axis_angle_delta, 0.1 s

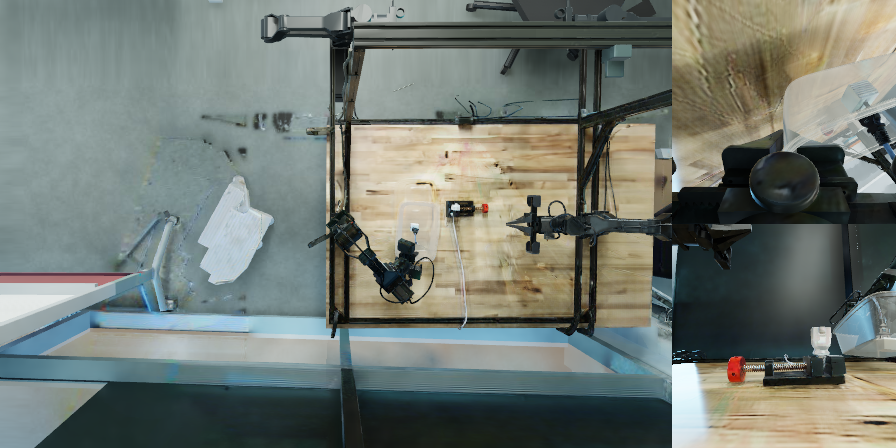R 275 -115 55, 64 38 -67, -1 87 48, 1. Camera -13 84 2009, 0 -5 -100, 100 0 0

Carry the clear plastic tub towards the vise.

position: 0.0 -0.3 -0.4; rotation: 0.57 0.13 -0.81 0.2; gripper: 0.0
